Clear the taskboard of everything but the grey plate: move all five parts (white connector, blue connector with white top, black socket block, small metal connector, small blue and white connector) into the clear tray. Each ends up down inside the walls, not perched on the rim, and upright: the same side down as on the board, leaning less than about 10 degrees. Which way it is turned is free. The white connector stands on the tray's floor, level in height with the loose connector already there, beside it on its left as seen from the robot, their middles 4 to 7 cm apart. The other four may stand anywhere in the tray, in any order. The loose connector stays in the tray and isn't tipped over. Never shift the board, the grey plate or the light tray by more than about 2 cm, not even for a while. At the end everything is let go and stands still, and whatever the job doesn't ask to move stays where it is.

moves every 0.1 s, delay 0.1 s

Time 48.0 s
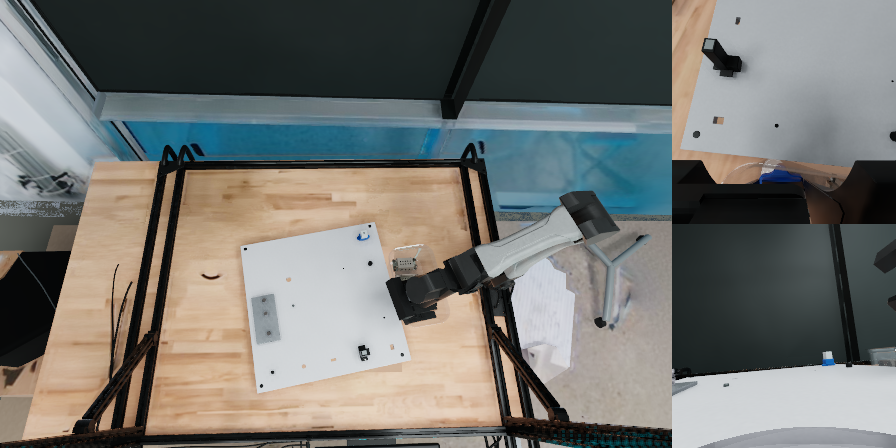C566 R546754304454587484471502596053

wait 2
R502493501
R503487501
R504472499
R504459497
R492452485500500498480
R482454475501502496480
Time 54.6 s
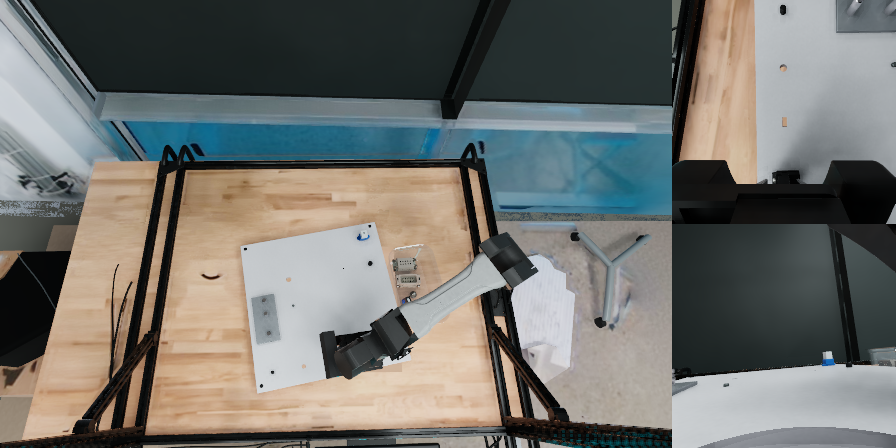C566 R515749274468595493483502598034

R501500501500500500473
R501499500500500500486
hold
hold
hold
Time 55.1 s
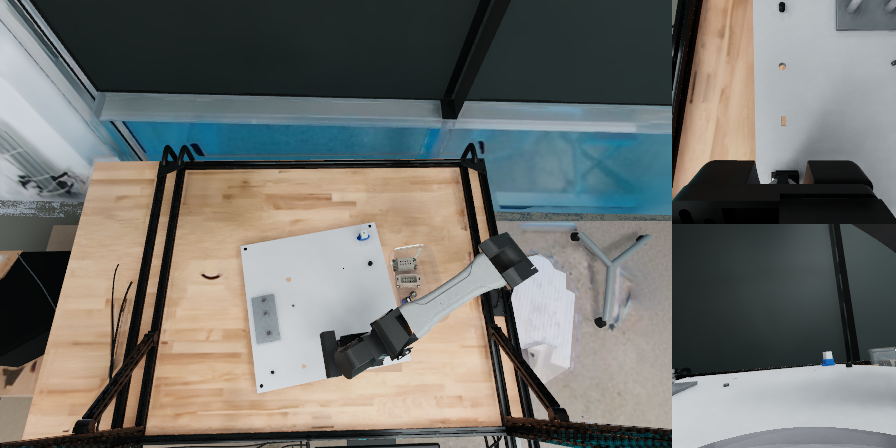C566 R515749275469595493483501599010

hold
R500494501
R501489503
R507475510500502501490
R513461517500505501490
R523455526501509501490
R529452531500512502490
R534459534501513501490
R539474537502514499490
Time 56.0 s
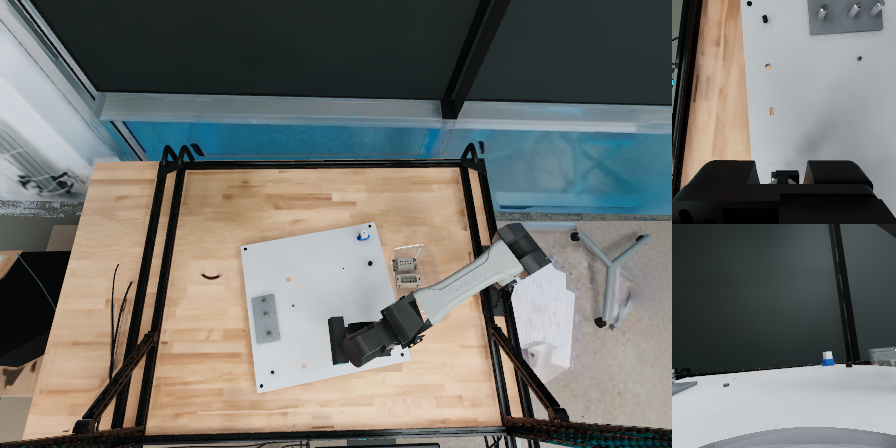C566 R521737281465594495491502600010

R541486539502515498490
R543492540502516497490
R533491531502513498490
R530489529501513500490
R531491529501514501490
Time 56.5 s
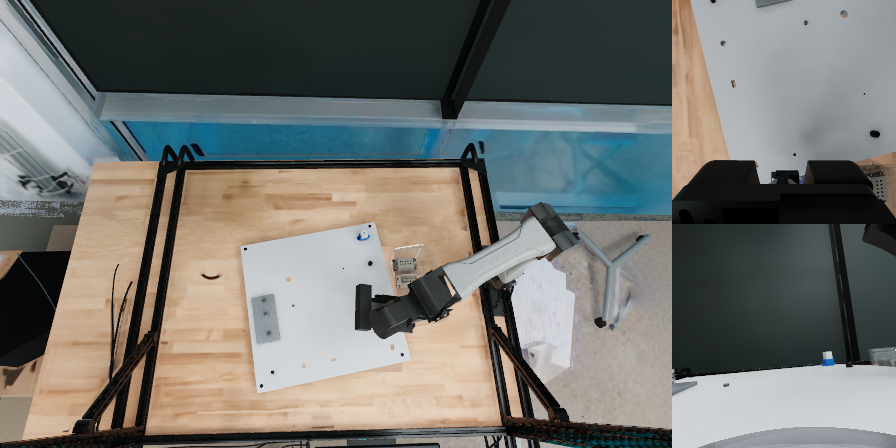C566 R533735293467594502507500600010

R538493535501515501490
R531492529501513501490
R531493529501512501490
R532496530501512500490
R536499533501512499490
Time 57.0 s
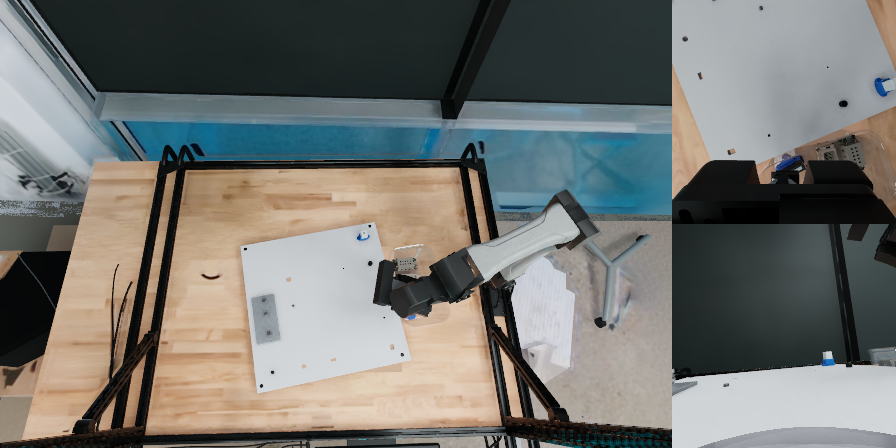C566 R544735304466594508523500597010

R535504531501510499490
R532511527501507499490
R525521519501504499490
R515527512
R503526504
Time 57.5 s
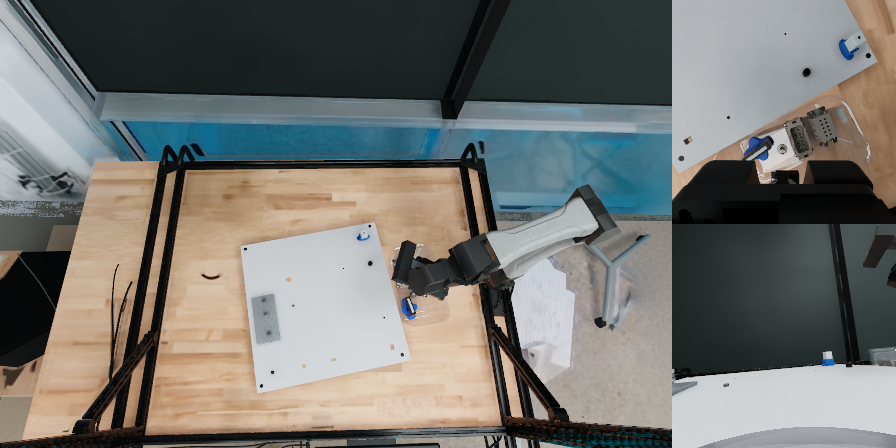C566 R556743314472595513532497595010

R494521500499500505490
R490513498499499506490
R489511497499500506490
R490510498499500505490
R493511499500500504490
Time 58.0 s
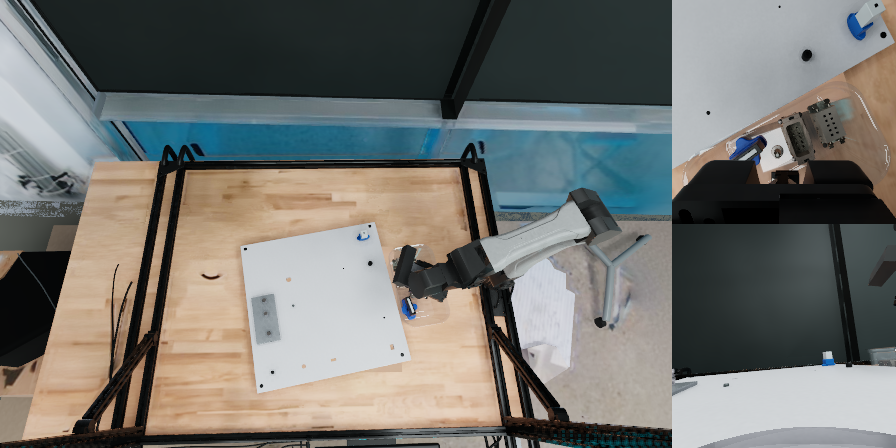C566 R556750314470595512532498595010

R495509499
R496507497499499502490
R496506495
R497506493497499501490
R499506492497499501490
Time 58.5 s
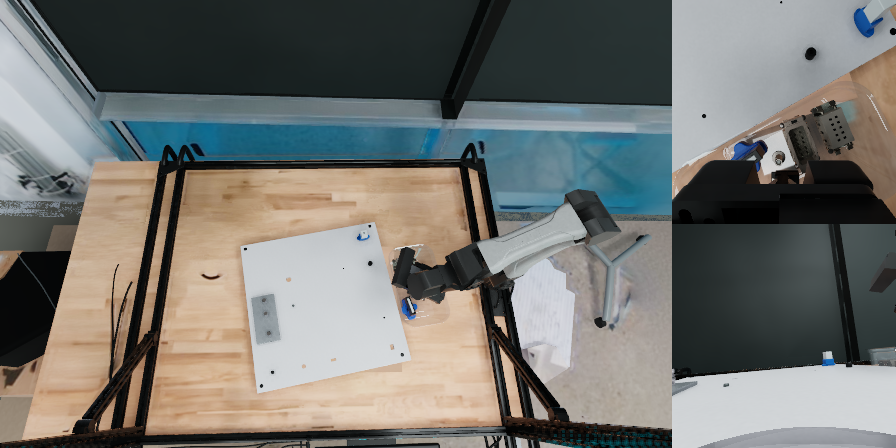C566 R556753314469594512532499595010

R499504493497499501490
R499502493497499501490
R499501493497499500490
R499501493497498500490
R500501493497498500490
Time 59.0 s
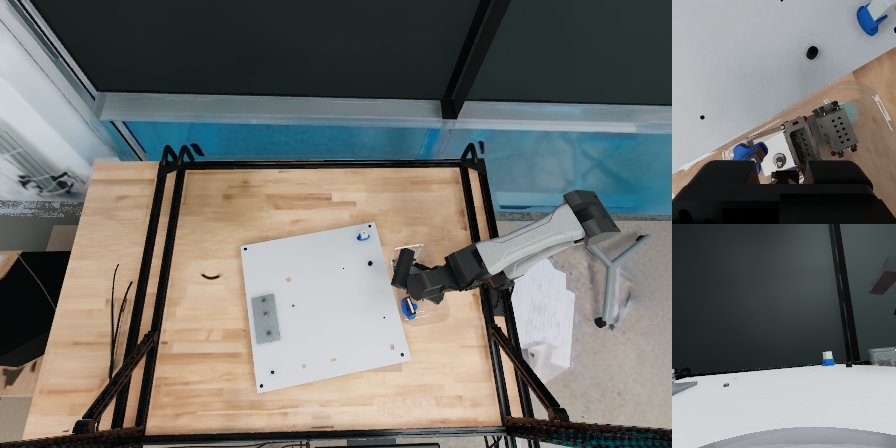C566 R556754314469594511532499595010

R500500494
R501500496
R501500498
hold
hold
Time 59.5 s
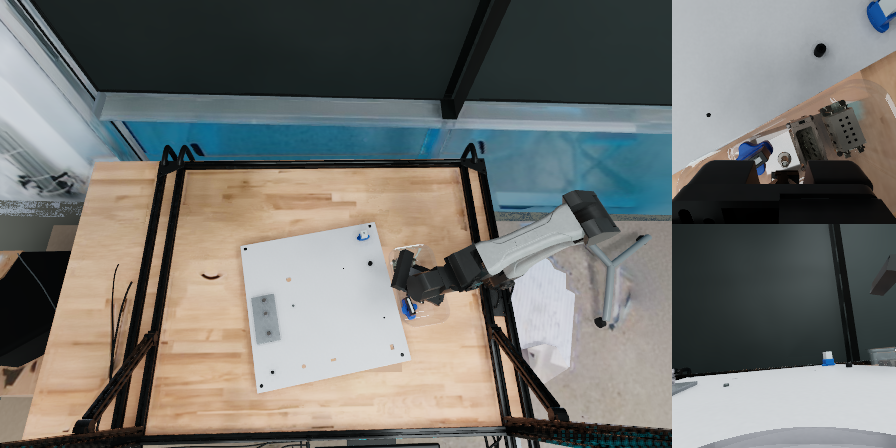C566 R556755313469595509531502595011

hold
hold
R500500500500500500514
R500499500500500500511
R500499500500500500510
hold
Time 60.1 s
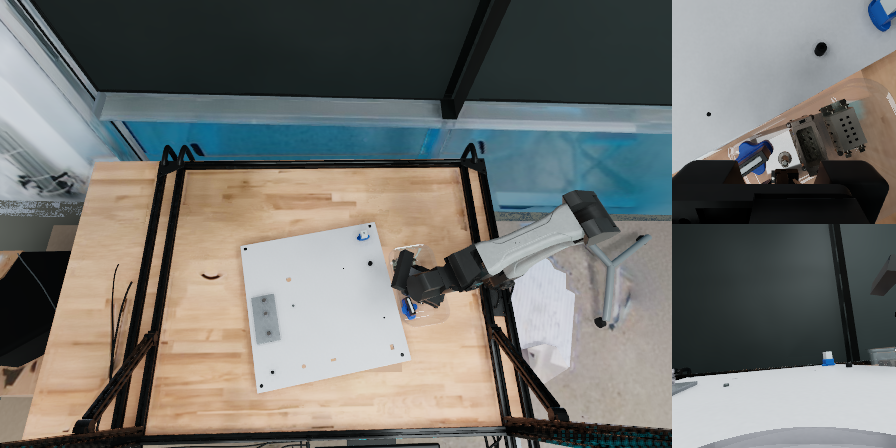C566 R556755313469595509531502595020

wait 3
R500493500
R501487500
R500471503
R498456506
R486450519500497502517
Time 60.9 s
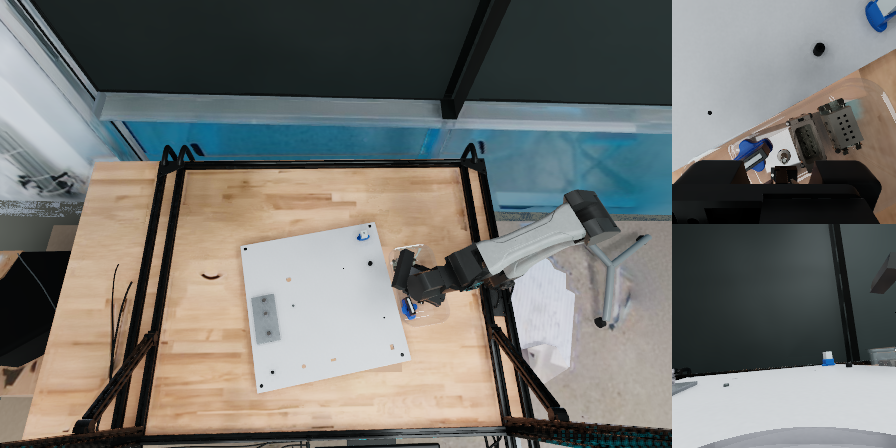C566 R555750312468595508531502595020

R480454533501494501517
R480472543503490498507
R482485541503485497500
R481495536503481495500
R485498525502483496500
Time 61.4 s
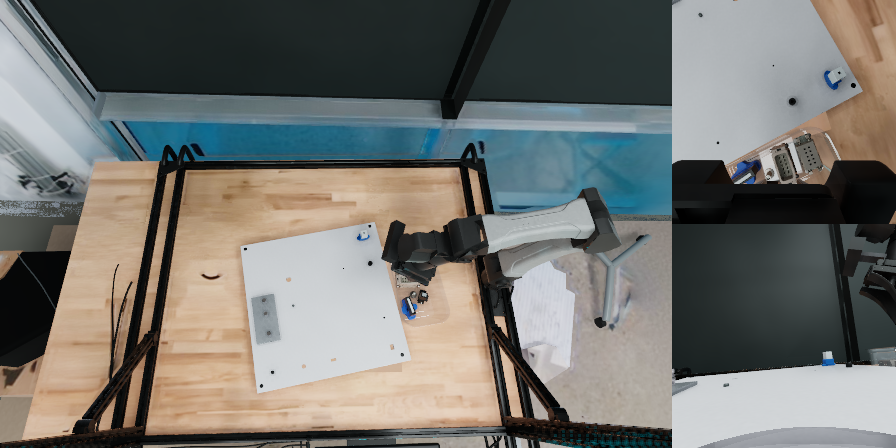C566 R545738326465593507526503596036

R478495525501482500500
R473493528501482502500
R466493536501482504500
R469494530501485504500
R468494529501483505500
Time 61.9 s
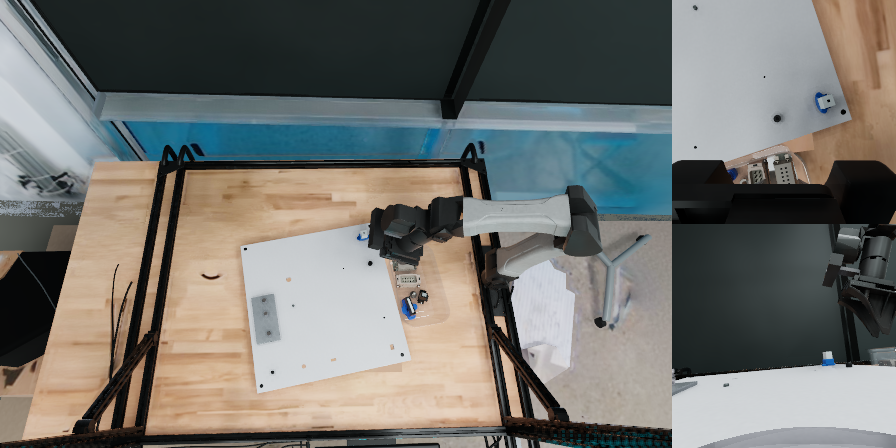C566 R539739337467594501511503599036

R468494529501483505500
R467494532501484505500
R470494530502486505500
R478495521502489504500
R481495517502490503500
